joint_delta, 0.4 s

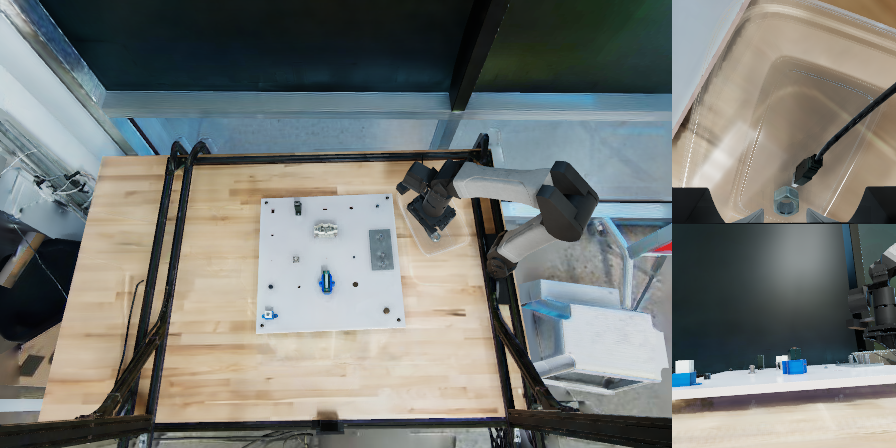R joints -36 83 47 -52 0 17, 159 -98 37, 3 -1 -100, -80 -60 -1, 37. Camera 432 317 1076, 0 -40 -92, -100 2 -1

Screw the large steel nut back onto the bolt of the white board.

R500522471535499498500
